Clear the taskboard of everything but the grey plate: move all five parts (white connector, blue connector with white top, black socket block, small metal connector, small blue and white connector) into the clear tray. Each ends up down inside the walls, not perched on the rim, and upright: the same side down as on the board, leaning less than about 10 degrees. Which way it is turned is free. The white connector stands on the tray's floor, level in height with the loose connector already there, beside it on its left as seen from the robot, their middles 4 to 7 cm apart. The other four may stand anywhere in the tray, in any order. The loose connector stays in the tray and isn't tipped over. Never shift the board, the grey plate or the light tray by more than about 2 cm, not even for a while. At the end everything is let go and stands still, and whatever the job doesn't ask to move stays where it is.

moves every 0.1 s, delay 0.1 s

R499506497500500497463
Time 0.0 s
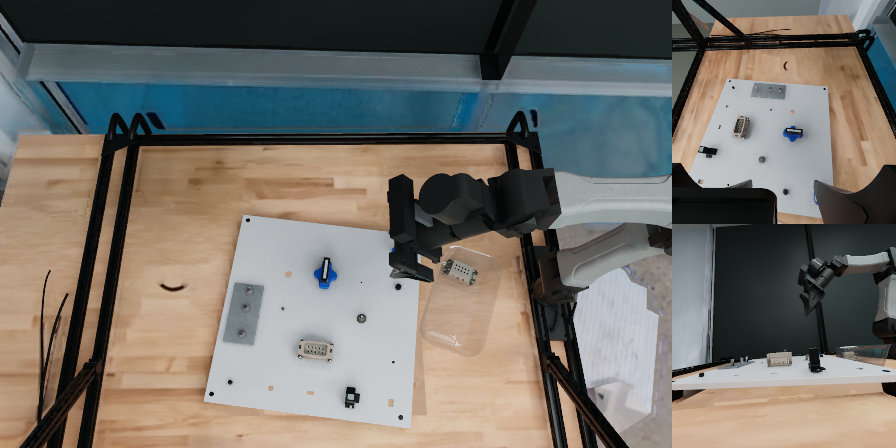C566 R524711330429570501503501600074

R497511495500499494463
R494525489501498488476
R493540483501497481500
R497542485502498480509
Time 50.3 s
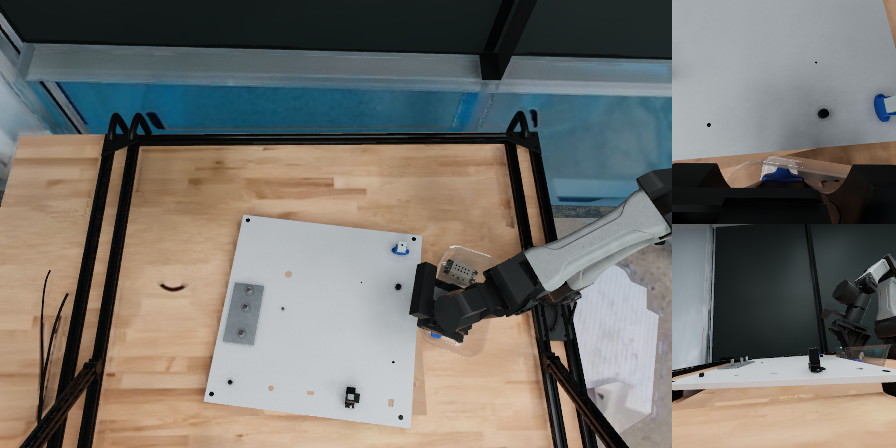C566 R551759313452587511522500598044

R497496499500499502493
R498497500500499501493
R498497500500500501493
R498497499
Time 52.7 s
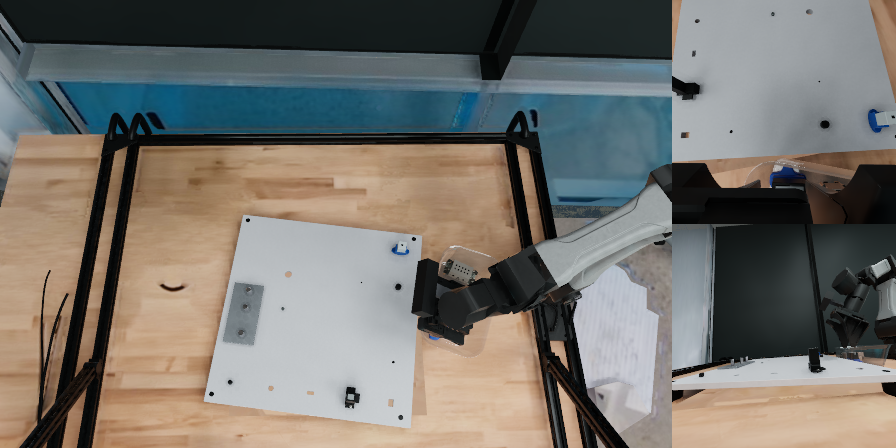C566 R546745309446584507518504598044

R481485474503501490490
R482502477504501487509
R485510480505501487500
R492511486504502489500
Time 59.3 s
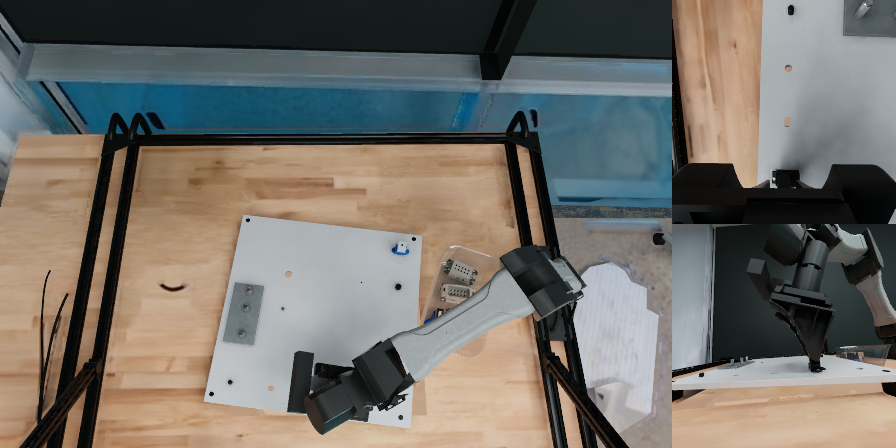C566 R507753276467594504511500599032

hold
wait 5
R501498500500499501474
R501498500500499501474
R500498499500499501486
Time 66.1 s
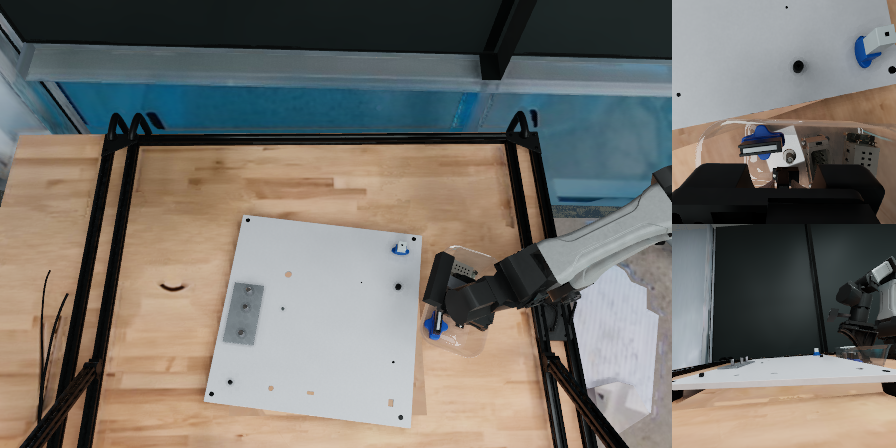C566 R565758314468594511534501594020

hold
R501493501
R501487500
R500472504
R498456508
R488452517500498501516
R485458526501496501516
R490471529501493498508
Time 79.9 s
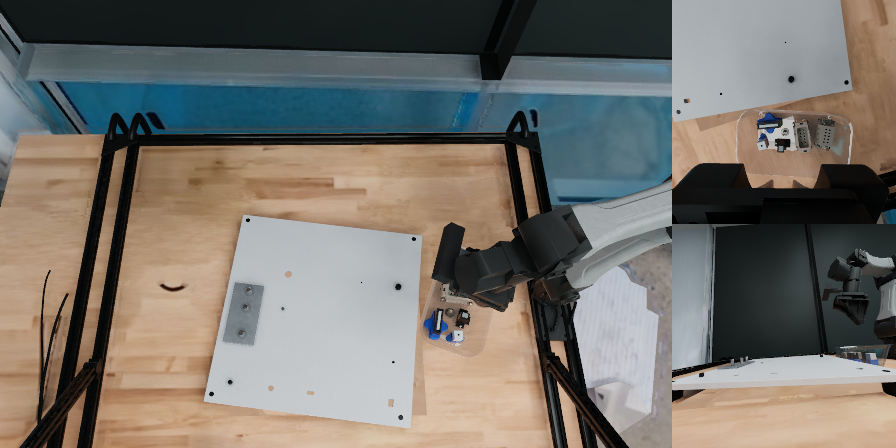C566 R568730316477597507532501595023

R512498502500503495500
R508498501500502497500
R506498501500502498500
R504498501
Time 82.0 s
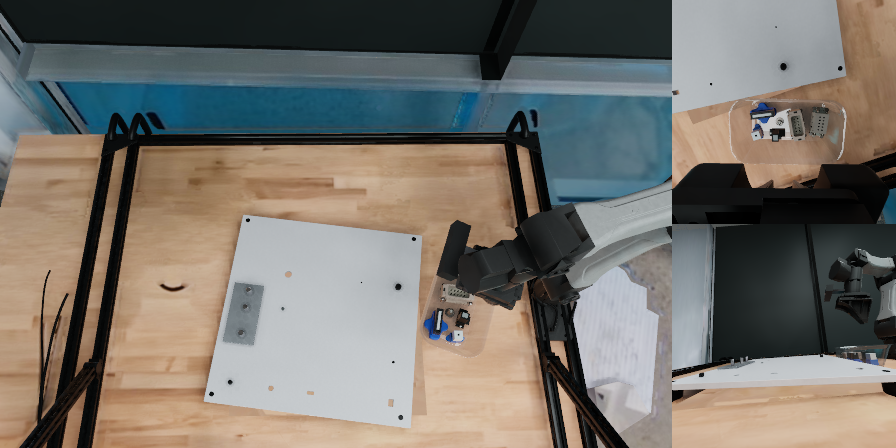C566 R571730316481598508534499594023

done
